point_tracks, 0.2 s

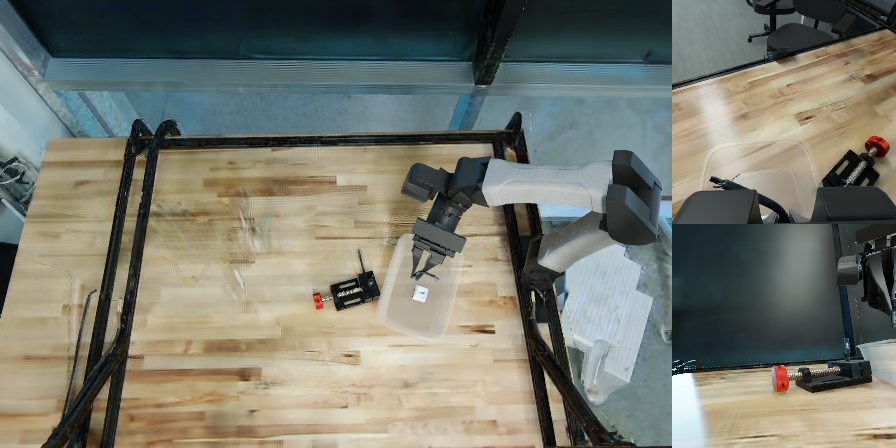R 162 100 994, -38 90 20, -90 -41 14, 8. Camera 1065, 0 -40 -91
0: (441.8, 219.7, 0.970)
1: (423.3, 276.8, 0.992)
2: (410.2, 270.9, 0.996)

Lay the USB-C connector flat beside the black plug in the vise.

0: (427.6, 213.0, 0.952)
1: (408.3, 269.3, 0.985)
2: (400.3, 264.3, 0.996)
